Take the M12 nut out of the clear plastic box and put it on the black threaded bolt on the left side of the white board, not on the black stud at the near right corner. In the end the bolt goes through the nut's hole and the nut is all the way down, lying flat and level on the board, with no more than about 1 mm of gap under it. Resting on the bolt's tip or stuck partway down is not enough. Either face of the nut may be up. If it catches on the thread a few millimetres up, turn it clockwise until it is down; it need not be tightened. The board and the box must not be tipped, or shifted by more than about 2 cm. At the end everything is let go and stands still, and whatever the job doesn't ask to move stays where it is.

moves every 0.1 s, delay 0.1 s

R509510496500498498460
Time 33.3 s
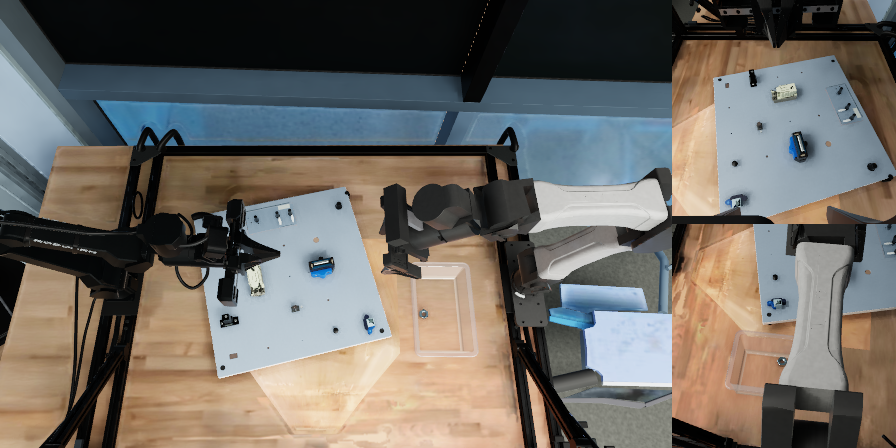C567 R527707322427568500500501600074

R518520492501495496460
R527531488501493494470
R534542485501491491492
R534546484501490490509
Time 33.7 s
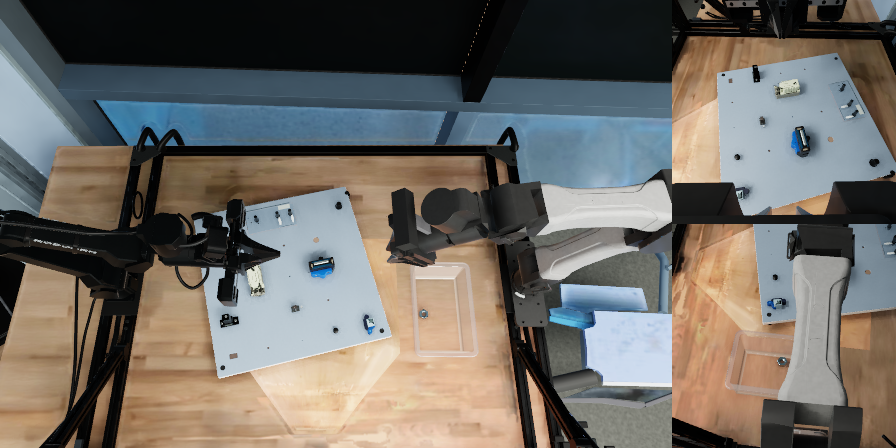C567 R533711320428569498497500600033

R525537487501492492500
R525535486501491493500
R526535484500491493500
R532542483500490492500
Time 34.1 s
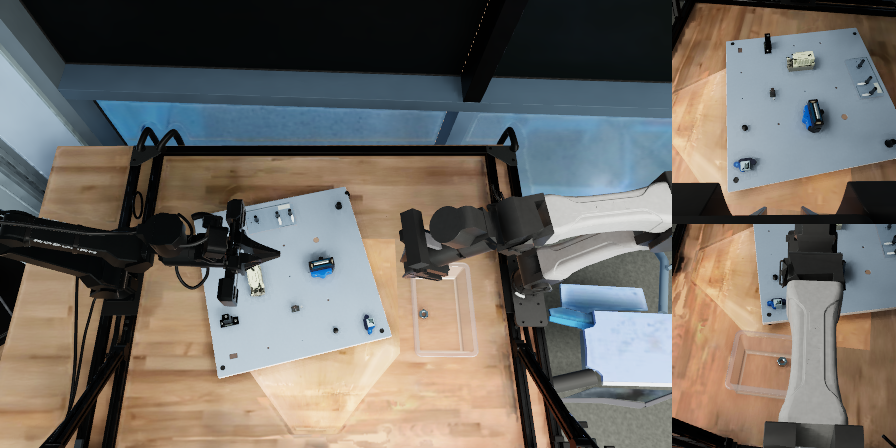C567 R540720316432573494491499600029

R527536486500491492500
R526537487500491492500
R526539486500490492500
R531544485501489490500
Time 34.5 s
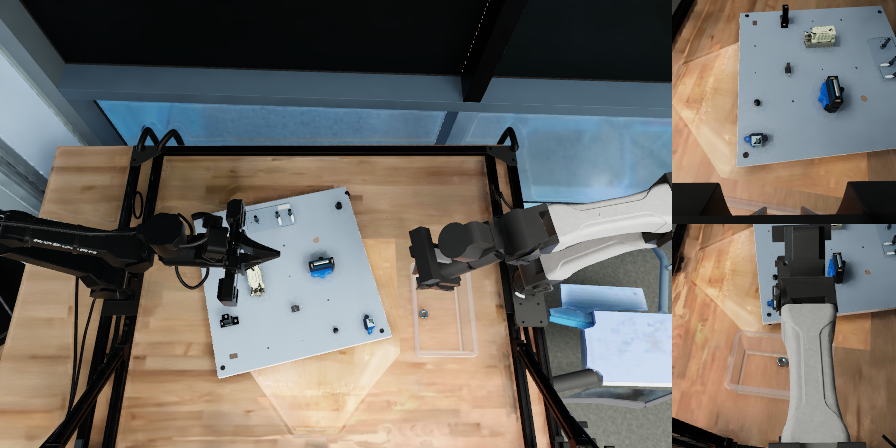C567 R546727313436576490484499599029

R530544486501491491500
R524539488500494494500
R519534491500496496500
R514526494499498497500
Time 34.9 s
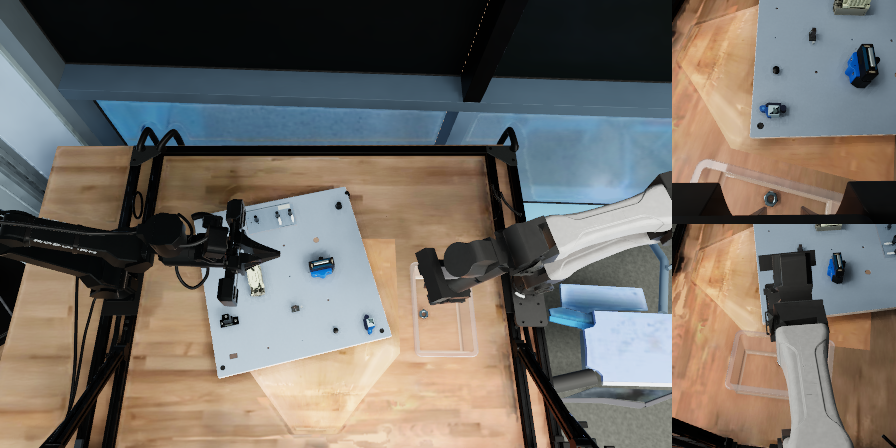C567 R554739309442580486475499597029

R510523495
R509521497
R510522497
R511521498500501497500
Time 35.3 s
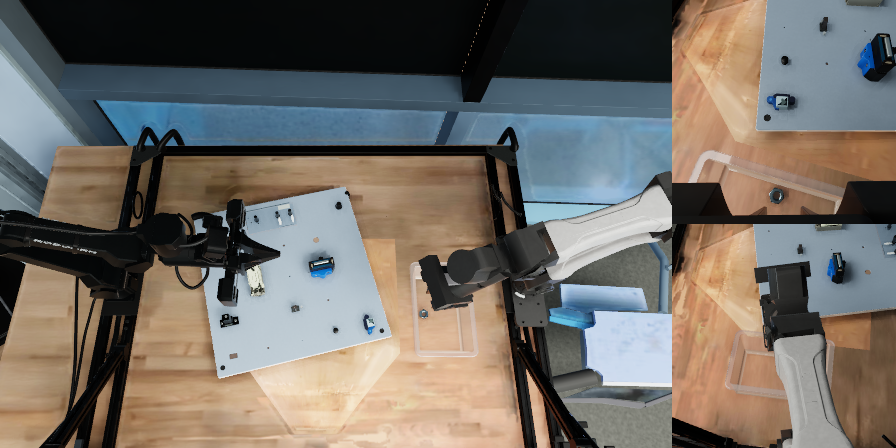C567 R556742308442580484474500597029

R510521498500501497500
R510520498500502497500
R510520499500502497500
R509518501501502497500
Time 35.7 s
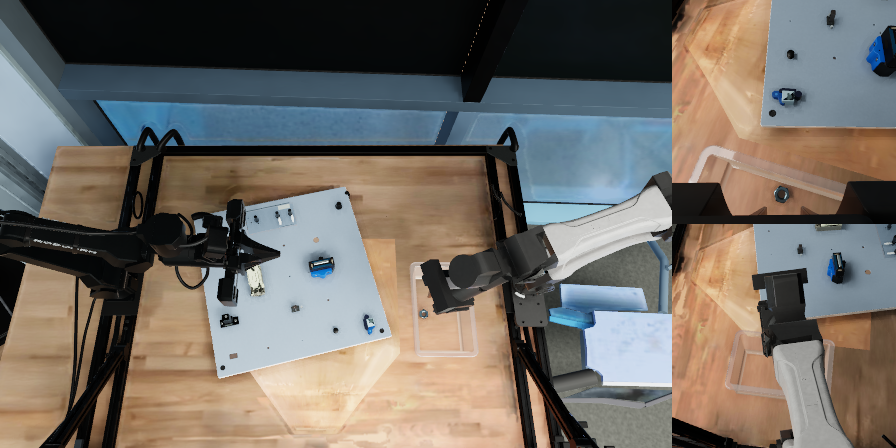C567 R557745307442579483473501596029

R508516502501502497500
R507514503501502497500
R508513503501502497500
R508514503501502496500
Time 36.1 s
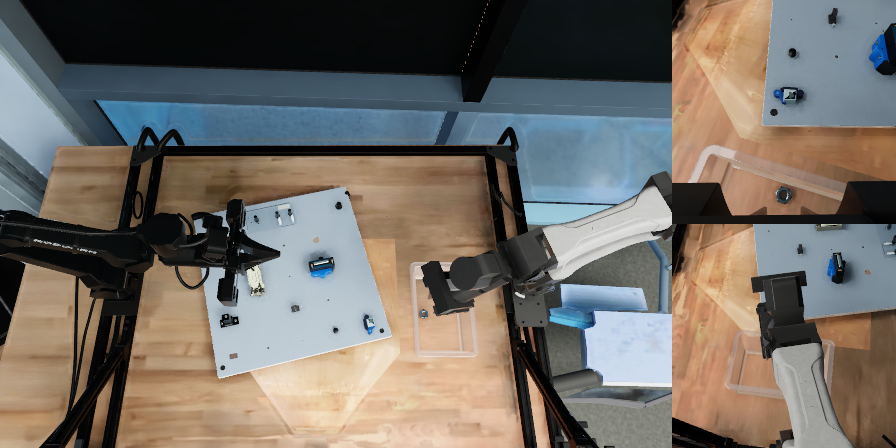C567 R557746306441579483473501596029

R509514503501502496500
R508512502501502496500
R505507501501501497500
R502503501
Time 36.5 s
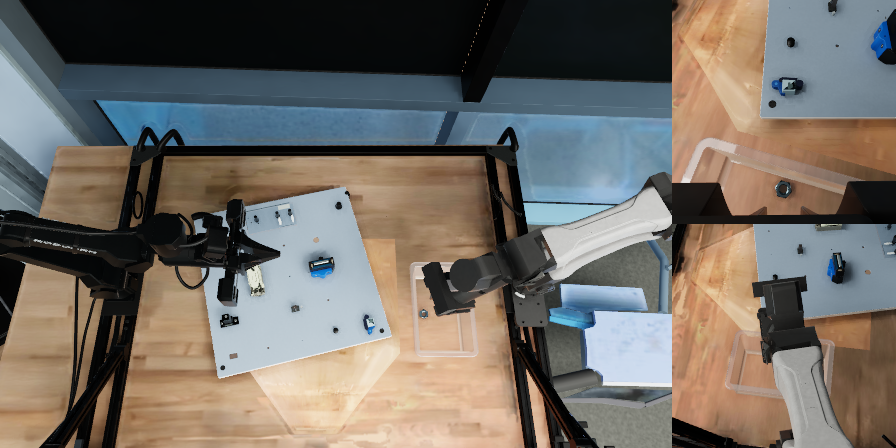C567 R559748307443580484474501597029

R501502501
R501502501
R501502501
R501502501
hold
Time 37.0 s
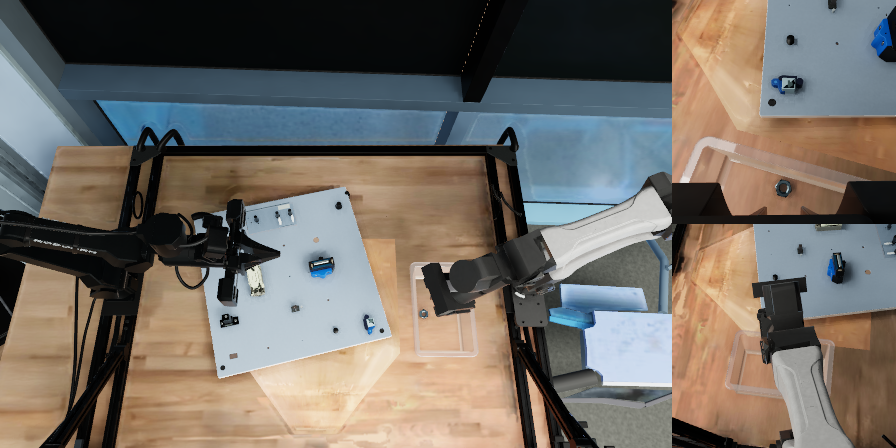C567 R559749307443581484475501597029

hold
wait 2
R500511499500493501500
R498522499499487502500
R497530498499482502500
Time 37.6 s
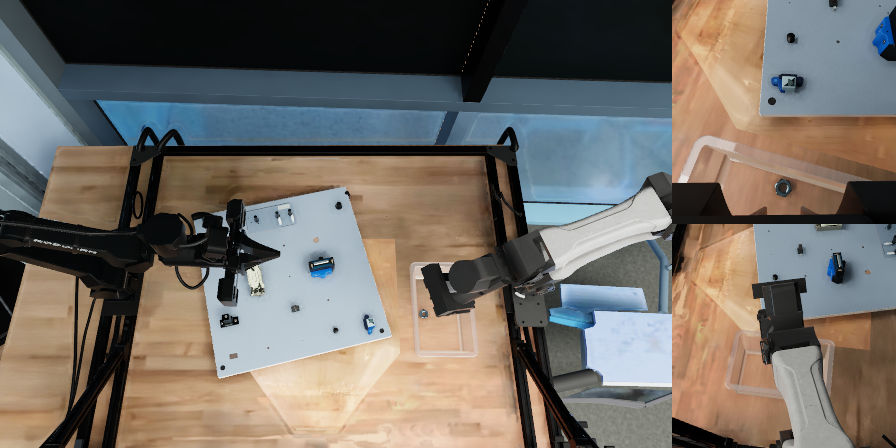C567 R559751307444581484473500596029

R494527496498480504500
R489517491496479507500
R486505489496483509500
R485501490496487509500
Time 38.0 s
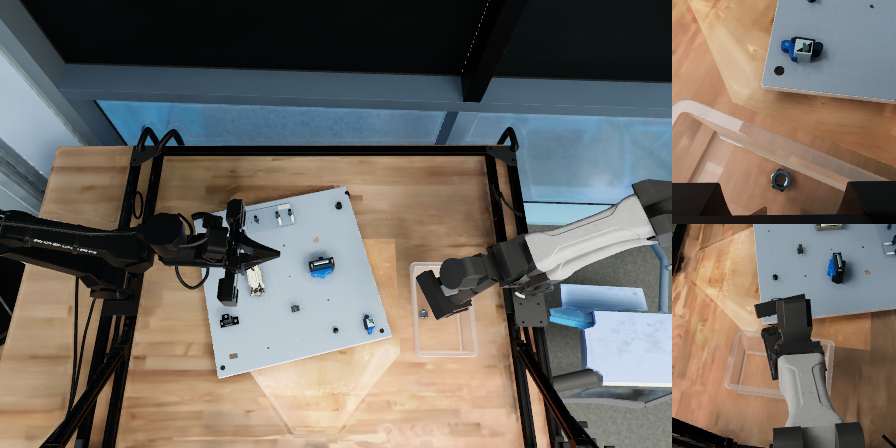C567 R561761309449583478461501592029

R486501491497490508500
R489504493497492506500
R492506494498494504500
R492505495498495504500
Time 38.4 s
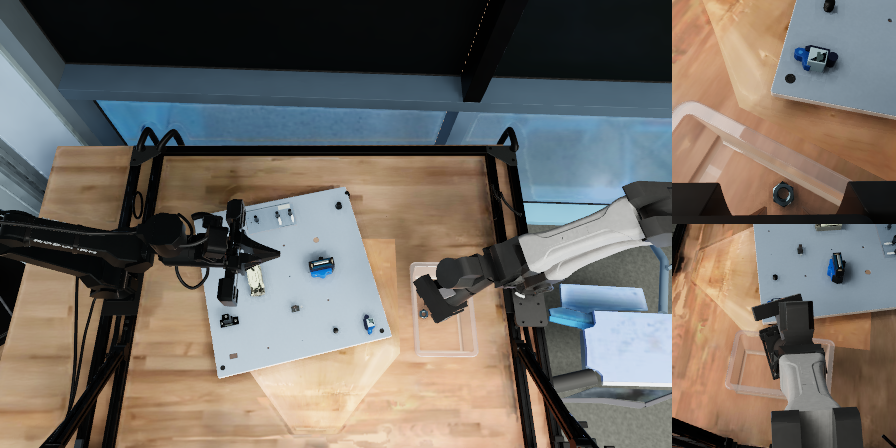C567 R559764307448581473455501589029

R491503495498496504500
R492503495497496504500
R492503496497496504500
R494501496498496504500
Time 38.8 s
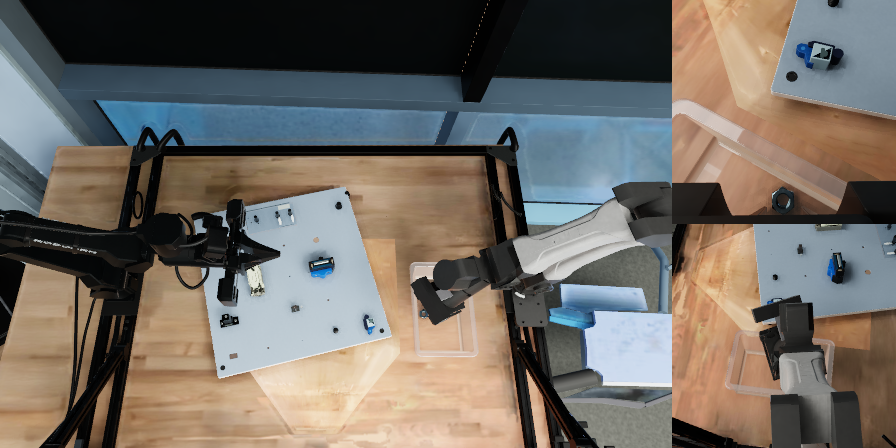C567 R558766307448581473454501589029

R496500496498496503500
R498501496498496502500
R499501497498497502500
R499501497498497502500
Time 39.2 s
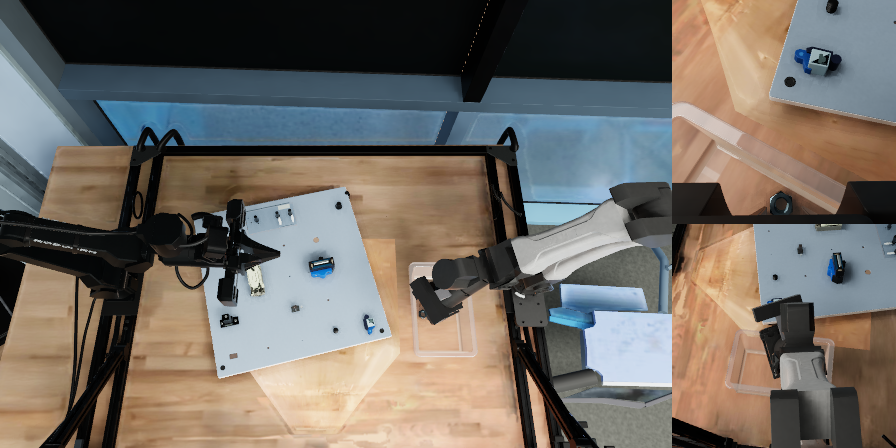C567 R556766307447580472454500589029

R500501497498497501500
R501501497499497500500
R502501498
R502501498
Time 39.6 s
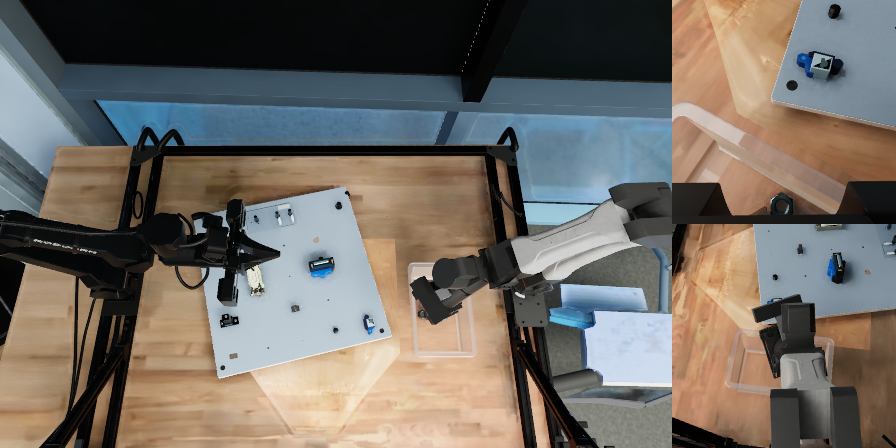C567 R556766306446579470452500588029

R502501499
hold
hold
R501501500500500499471
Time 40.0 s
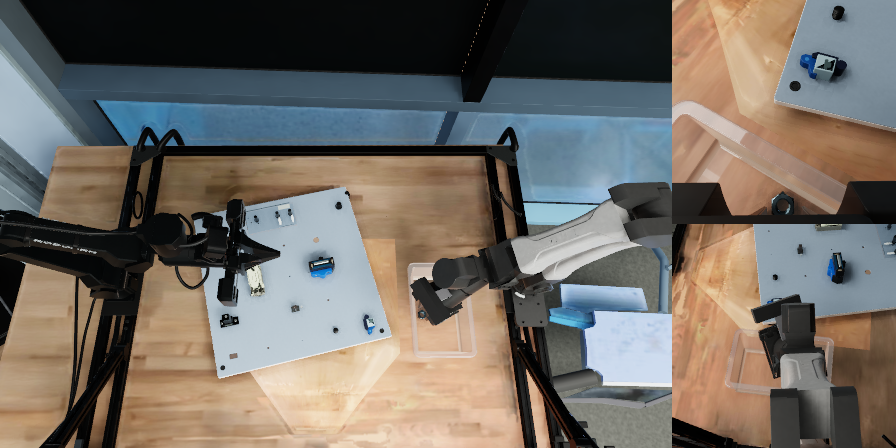C567 R556766306446579470451500587029

R501501500500500499471
R502501500500501499484
R501501501500501499485
R501501501500501499485
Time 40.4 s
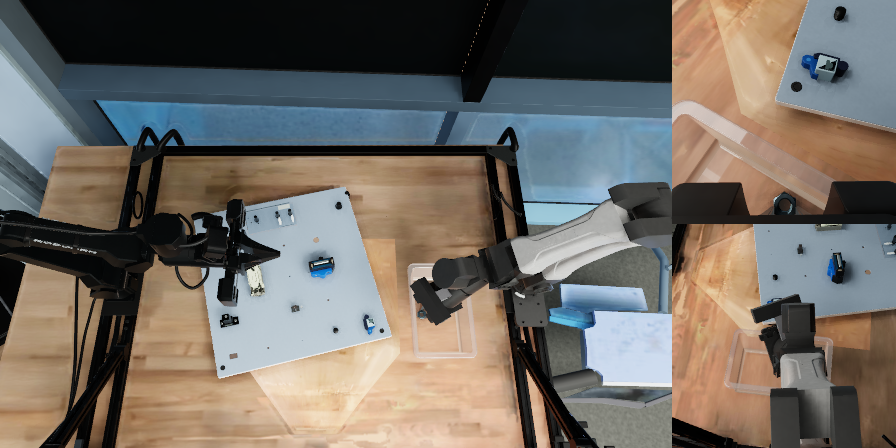C567 R556766306446578469451501587016

R501501501500501500485
R505490501
R508480501
R510468501
R507459500
R501445499
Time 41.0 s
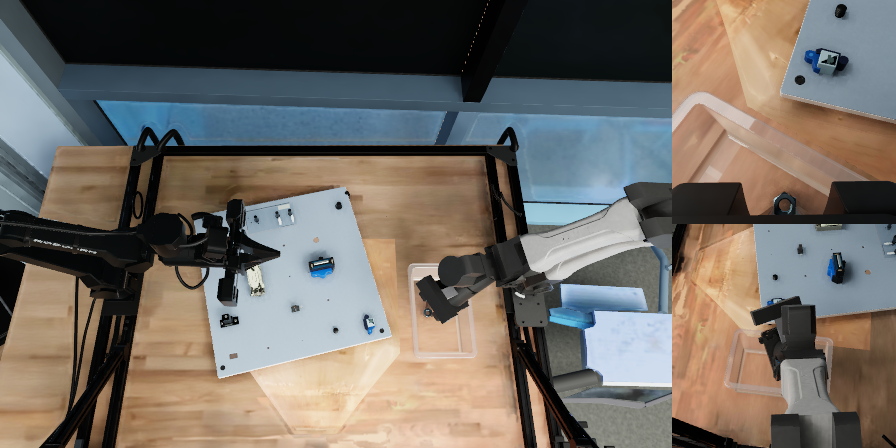C567 R560761307447579469451501587016

R497436499
R485443498500499500490
R476456497500497499490
R474472497501495498490
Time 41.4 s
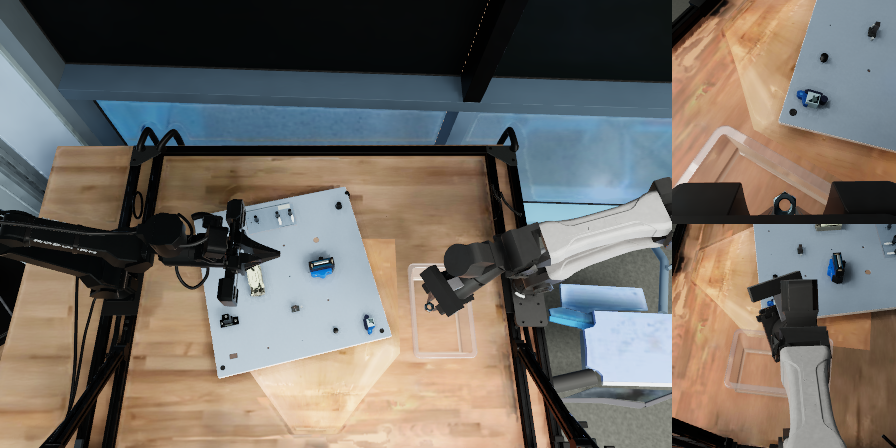C567 R555744305445577468450501587016

R468484497501494499490
R462487496501492502490
R452485495500491505490
R445483494499491507490
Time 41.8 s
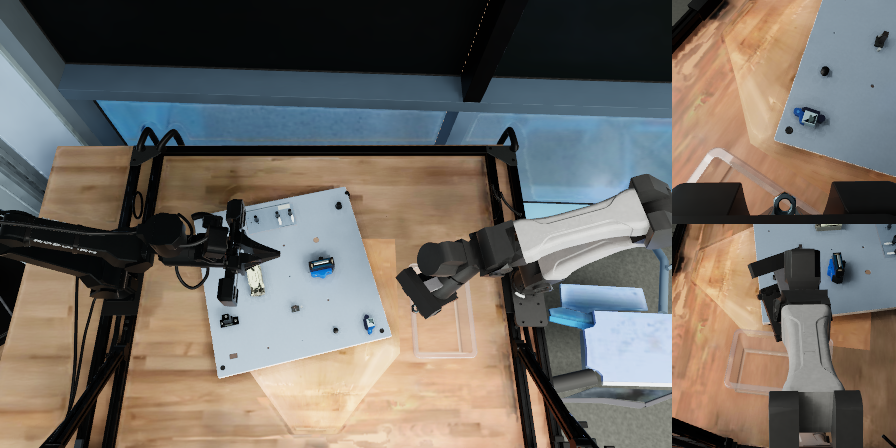C567 R548745305454582466447505585016

R440481493499491509490
R437479492499491511490
R436480492499490512490
R436481492499490512490
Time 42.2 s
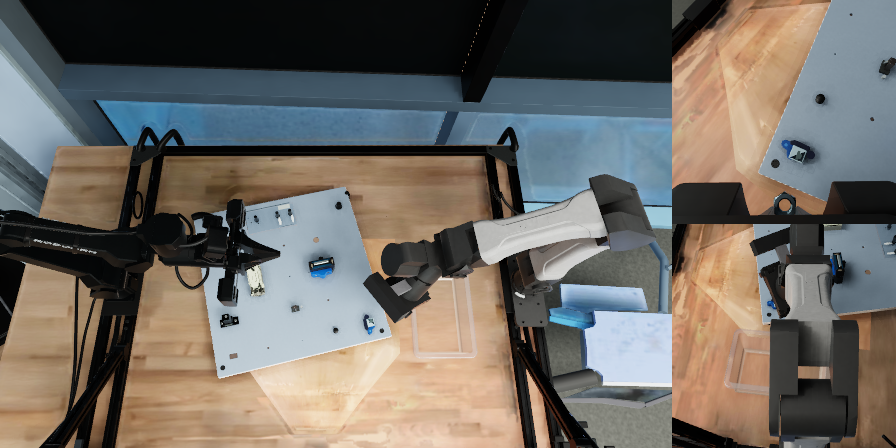C567 R533746303459583462440507580016

R438482493499491511490
R442488491499491511490
R448493491499492510490
R460494493499493509490
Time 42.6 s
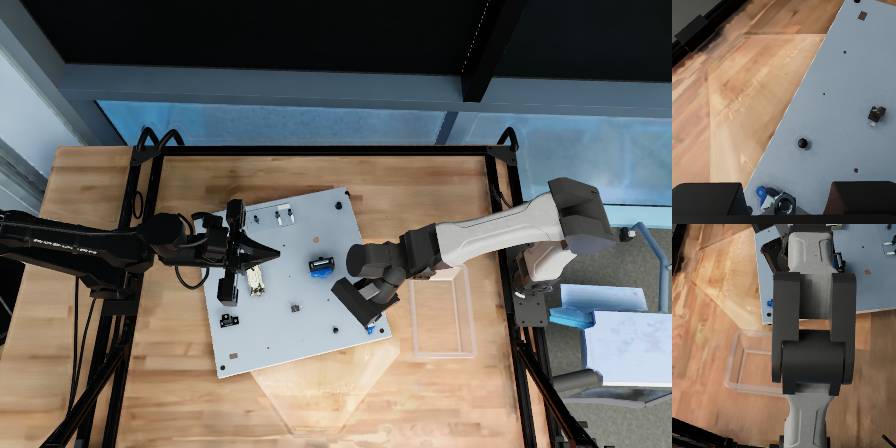C567 R519747301460582458434507575016

R467496493500495509490
R470495493500497509490
R470494492500498510490
R471492492500498510490
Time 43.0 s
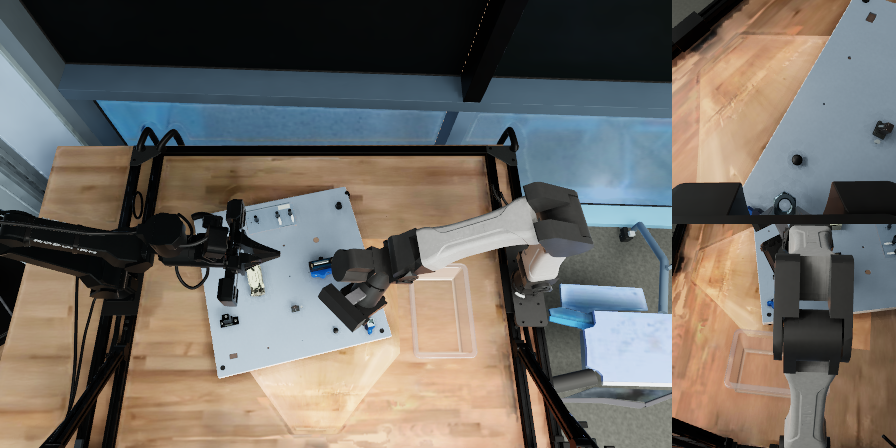C567 R516751300463582457432508573016

R473491493500499510490
R474490493500499510490
R475490492500499510490
R476492491500499509490
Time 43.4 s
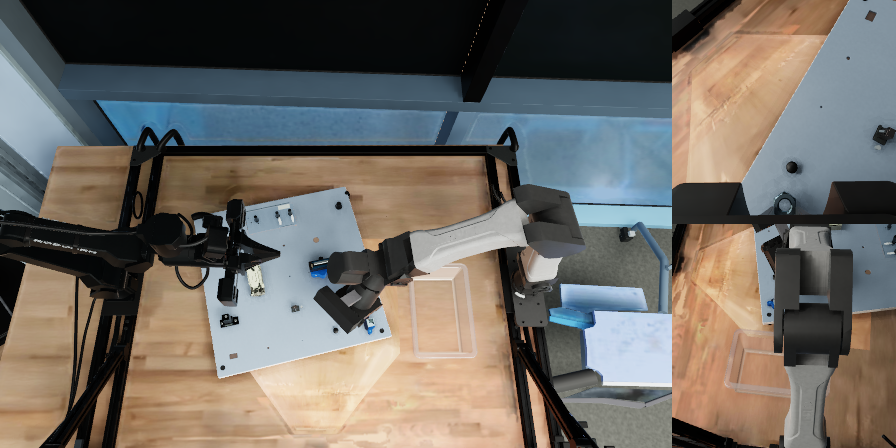C567 R513754300462582457432507573016

R478493490500499509490
R478494490500499508490
R480492492500499508490
R481491493500500508490
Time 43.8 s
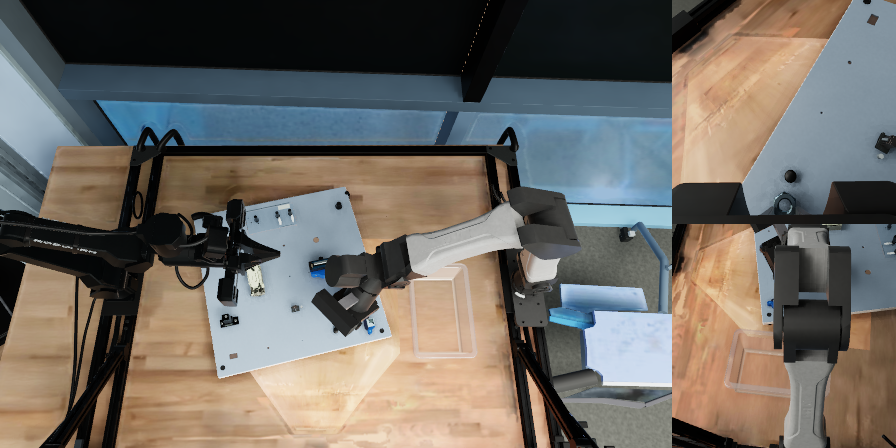C567 R512756298461581456431506572016

R482489494500500508490
R483488494500500507490
R485489494500500507490
R485489495500500506490
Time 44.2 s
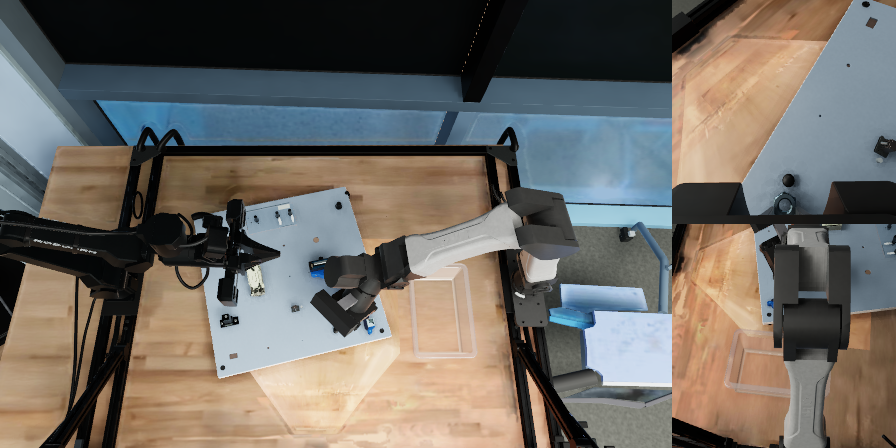C567 R511756298460580456431505572016

R486490495500500506490
R488491498500501505490
R491494500500501503490
R496497501
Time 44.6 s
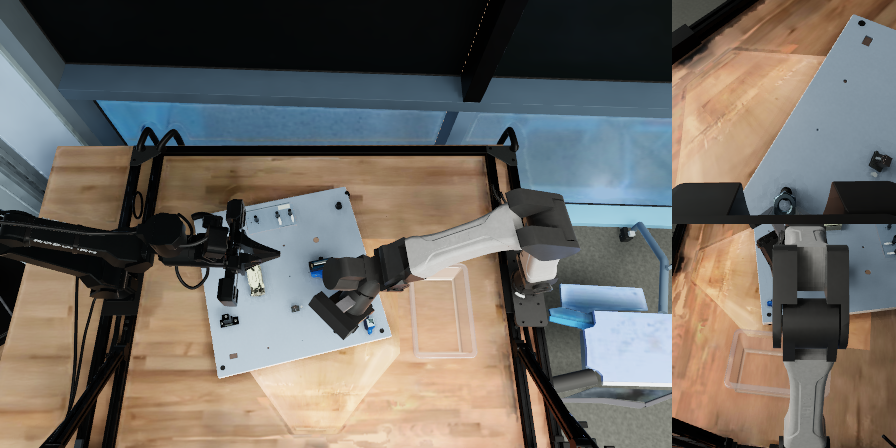C567 R508753296456578455430502572016

R498499502
R501501502
R501502502
R502502502
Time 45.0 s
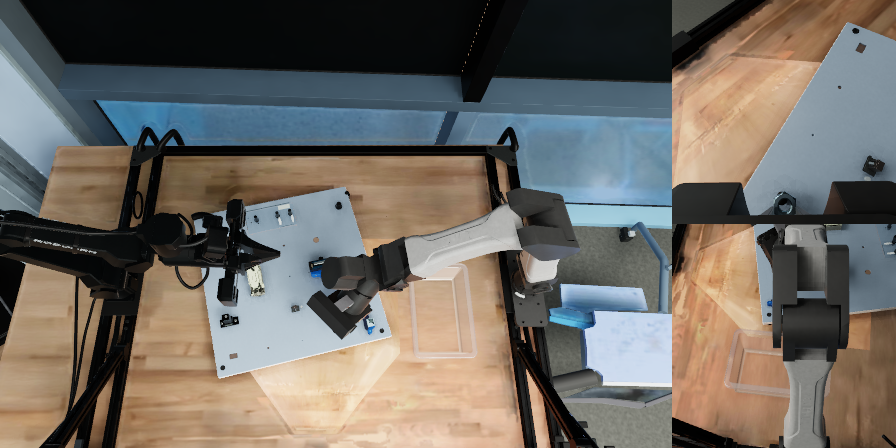C567 R507753297456578455431502572016

R502502501
R502501501
R502501501
R502501501
R502501501
hold
R502502499
R501504498
R501505497
R501505495
R501503495
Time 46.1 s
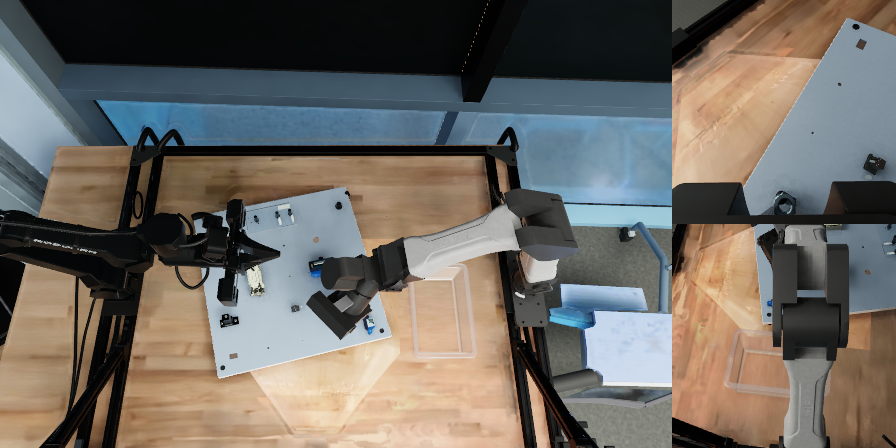C567 R507754297456578456431502572016

R500501495
R500501497
R499501498
R499501498
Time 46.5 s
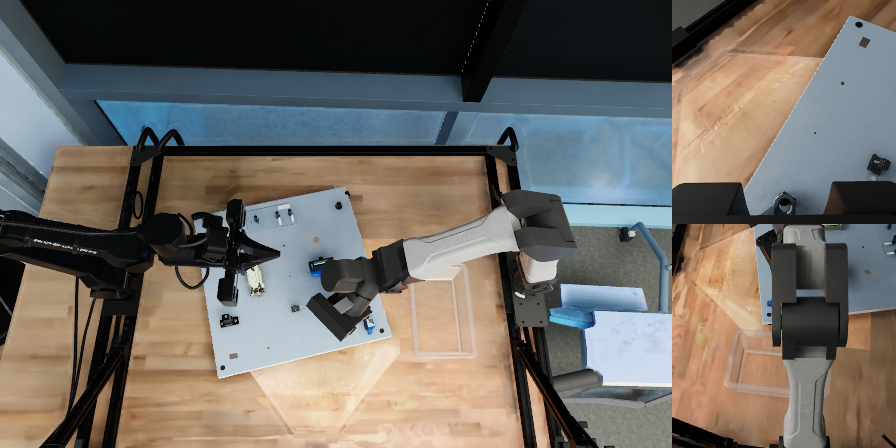C567 R508754296457579456431502572016

R499501498
R499500498
R499500498
hold
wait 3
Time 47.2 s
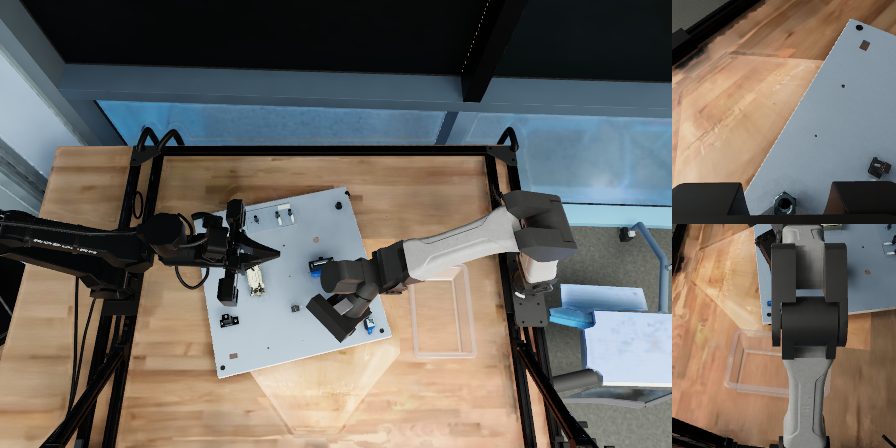C567 R507754295456578456431502572016

hold
R502501500
R502503500
R502504500
R503505500
R504507501501500498490
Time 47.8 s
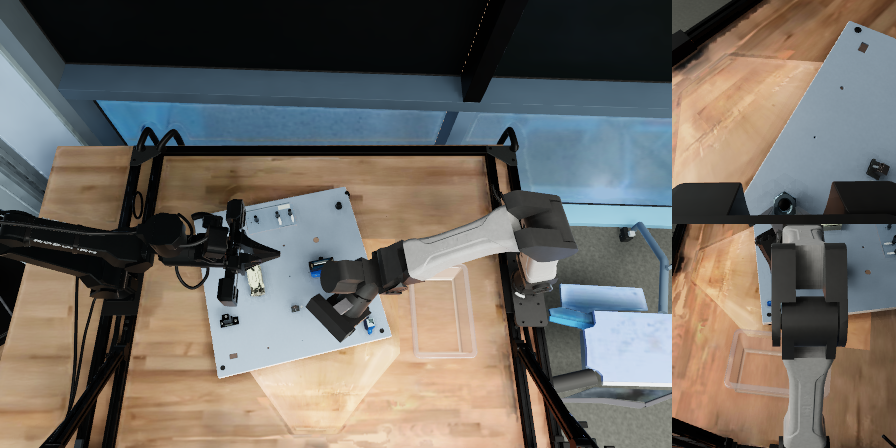C567 R507754295455578456431501572016

R505508501
R505509501501500497490
R505509501501500497490
R505509500501500497490
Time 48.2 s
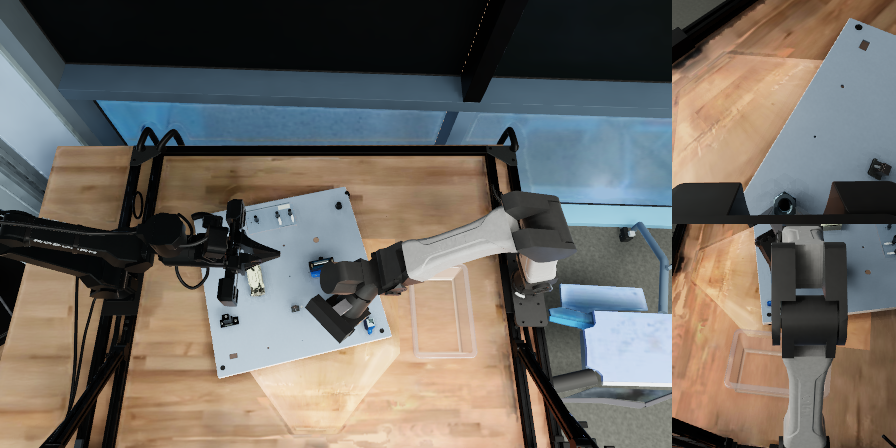C567 R507755296456578456431502572016

R505508500500500497490
R504508500500500497490
R504509500500500497490
R503510500501499497490
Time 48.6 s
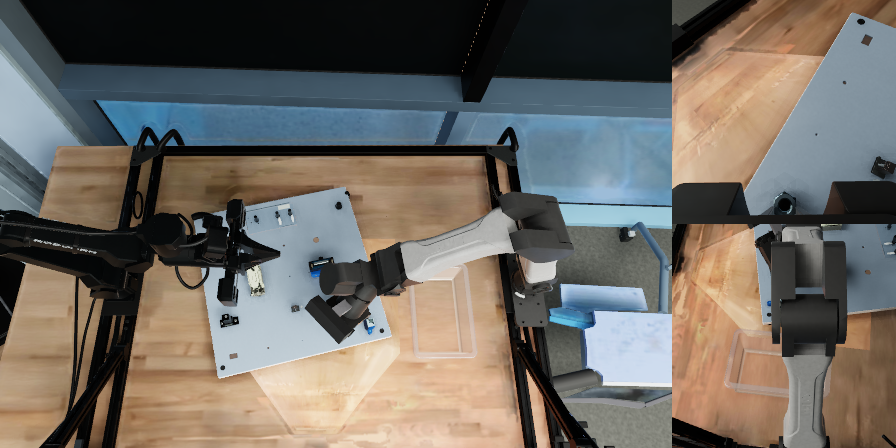C567 R507756295457579456431503573016

R502507500
R502503500
R502501500
R502500500
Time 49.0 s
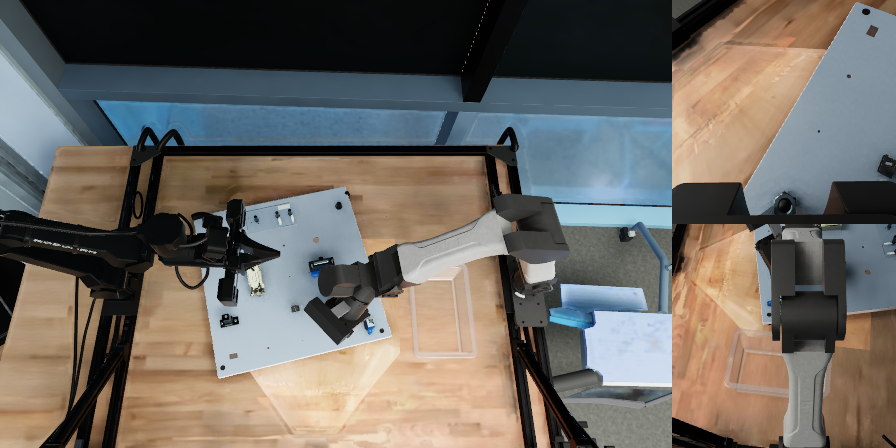C567 R507758295458580457431503573016

R502500500
R502500500
R502500500
R502500500
R502500500
R502500500
R502500500
R502500500
R502500500
R501500500500500499529
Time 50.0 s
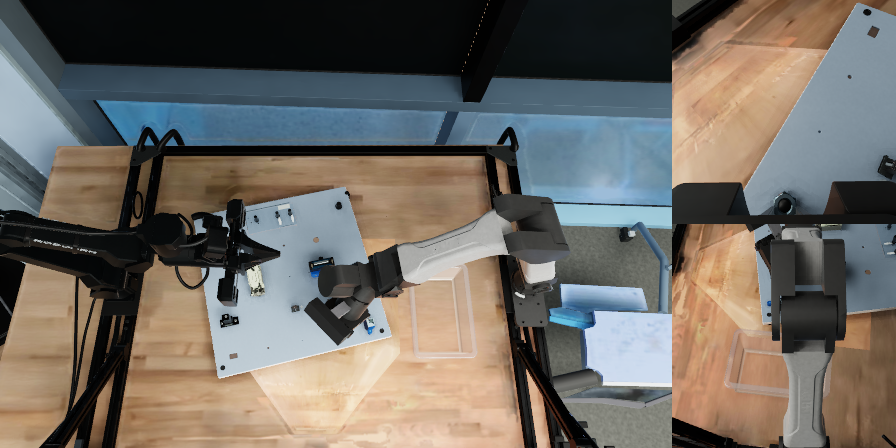C567 R507758295458580457431503572016

R500499500499500499529
R500497500499500499527
R498495500499500500506
R496484501
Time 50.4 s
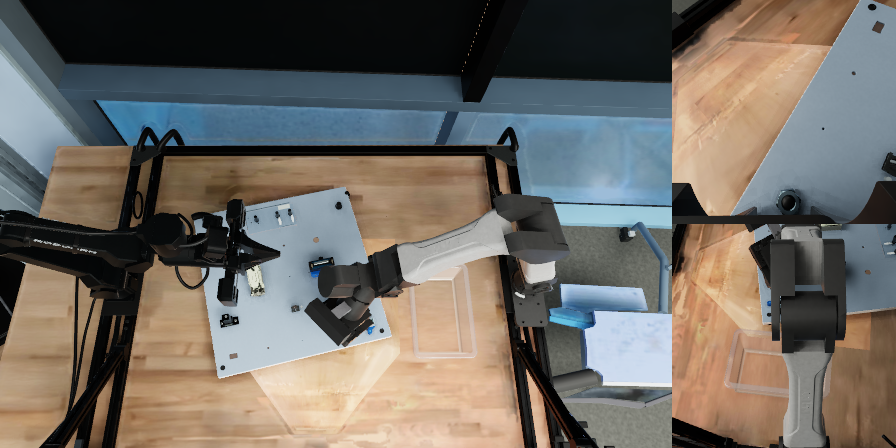C567 R508758295460581457431504572045

R496473502
R500459506
R505448511499501503500
R509444514499501504500
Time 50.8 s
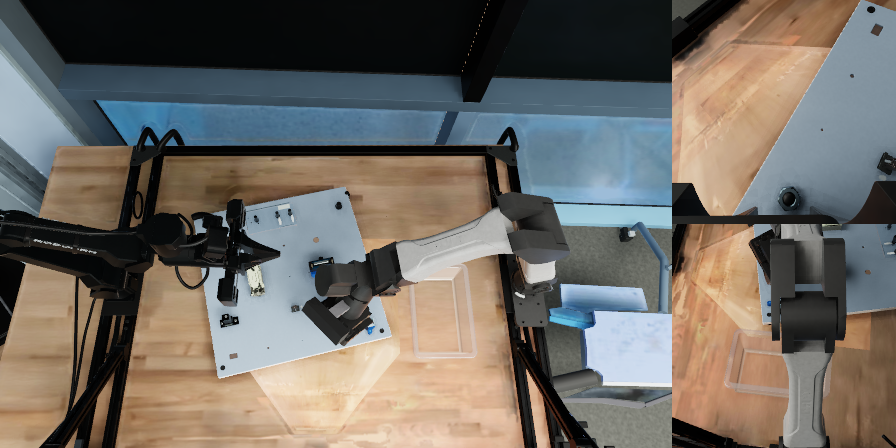C567 R509754295463582457431506572044

R509441515498500506500
R504455513498501506500
R502471509498500504500
R500483504498500503500
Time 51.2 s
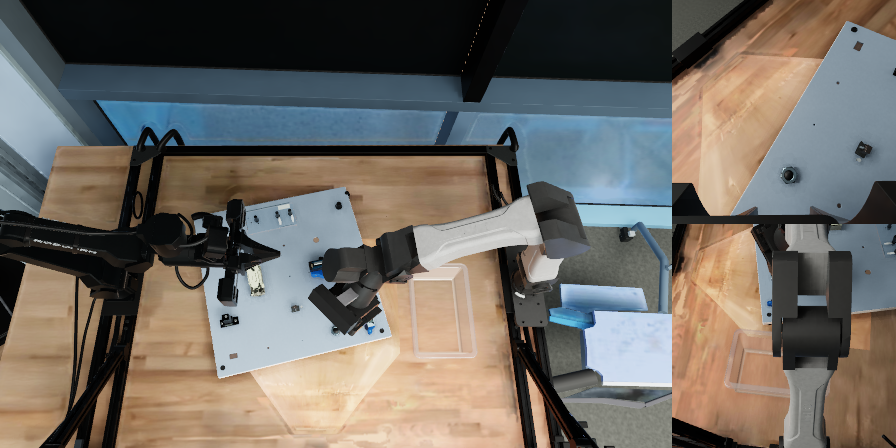C567 R512742299462582458431504572044

R499487502498500503500
R497486502497500505500
R495485502497500505500
R494485502497500505500
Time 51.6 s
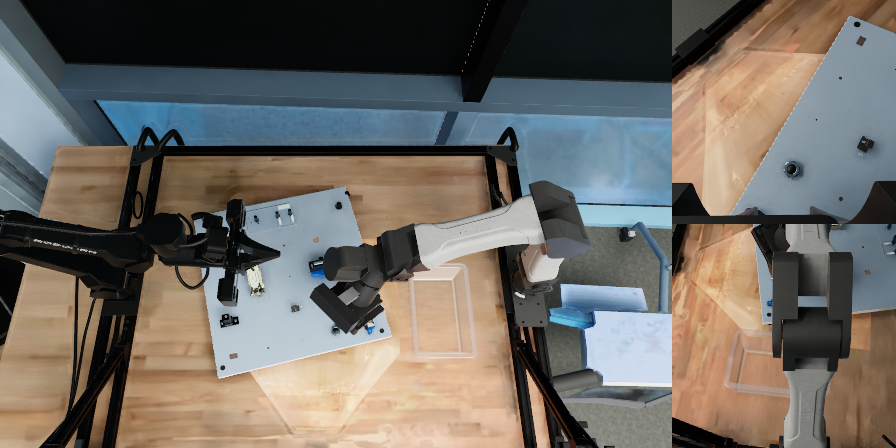C567 R513742299463583458431506572044

R495487501498500505500
R495489500499500505500
R496493499499500503500
R496498499
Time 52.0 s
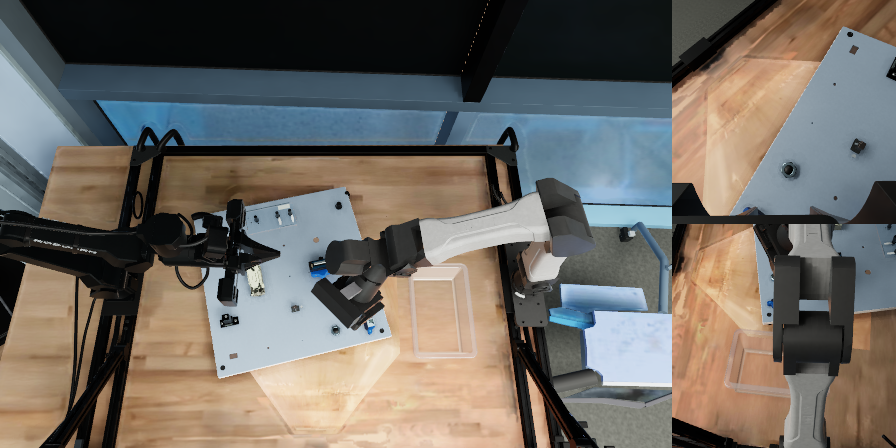C567 R512738299460581456431505572044

R497501499
R496501500
R497501500
R497502500
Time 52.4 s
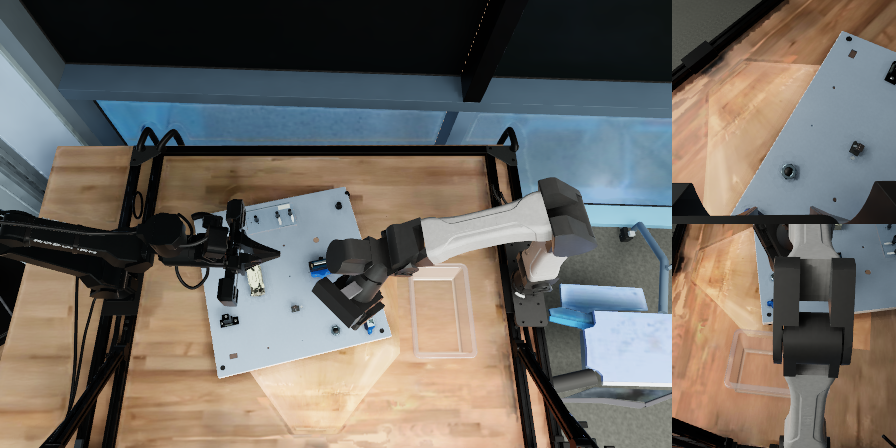C567 R512738299460580456431504572044

R498502500
R499502500
R500502500
R500502500
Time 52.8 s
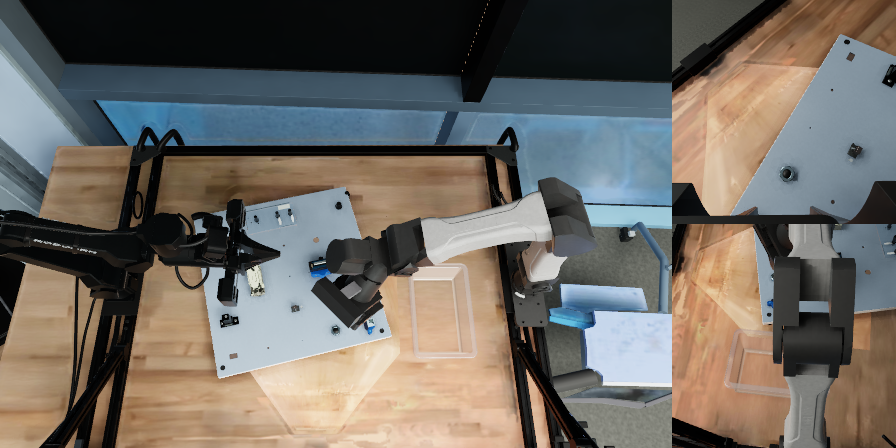C567 R511738299459580456430504572044

R500503500
R500503500
R500503500
R501503500
R501503500
R501503500
R500503500
R501503500
R501503500
R500502500
R500502500
R500502500
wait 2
